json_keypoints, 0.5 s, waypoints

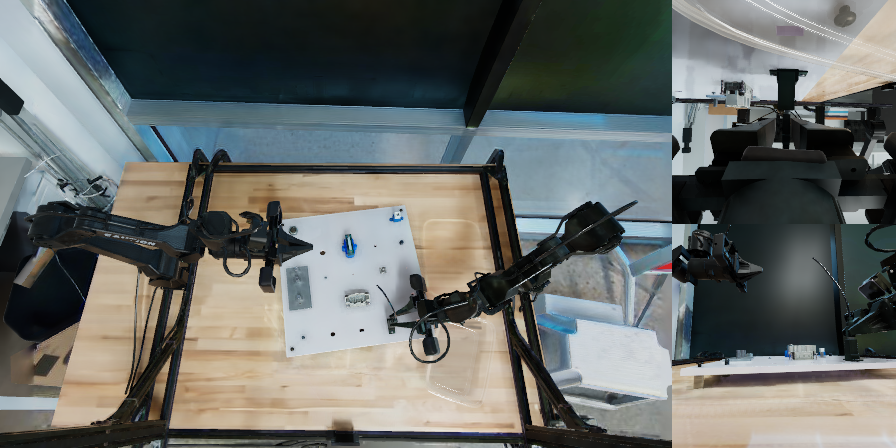R 338 106 86, 90 10 -43, -12 99 -2, 16. Camera 480 287 1034, 0 -42 -91, -100 0 0
{"arm": {"points": [230.6, 94.9, 138.1, 340.2, 88.5, 86.5, 336.1, 124.4, 85.8]}}

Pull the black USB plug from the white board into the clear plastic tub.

{"arm": {"points": [230.2, 96.2, 138.1, 338.9, 98.8, 86.4, 336.5, 118.7, 86.1]}}
